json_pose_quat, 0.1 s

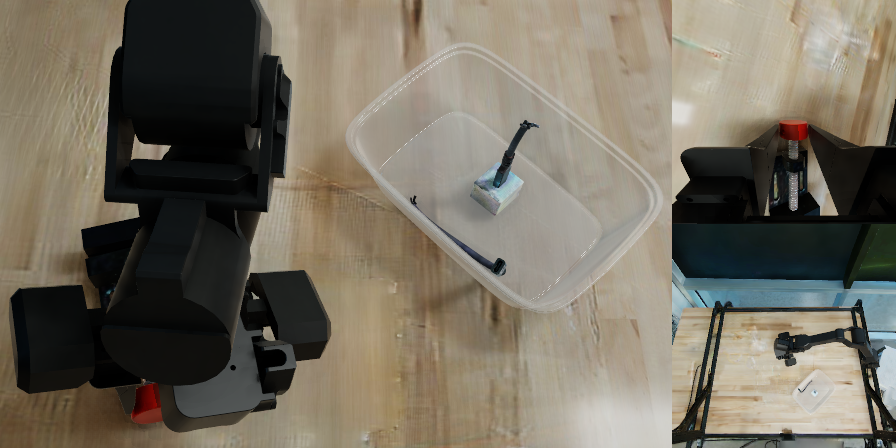R 484 -75 30, 35 -28 -90, 25 -89 37, 33. Camera 637 38 556, -47 1 -88, -1 100 1
{"arm": {"position": [0.484, -0.075, 0.030], "rotation": [0.169, 0.961, 0.156, 0.154], "gripper": 0.033}}

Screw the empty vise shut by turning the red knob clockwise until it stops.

{"arm": {"position": [0.483, -0.076, 0.028], "rotation": [0.175, 0.960, 0.157, 0.153], "gripper": 0.044}}
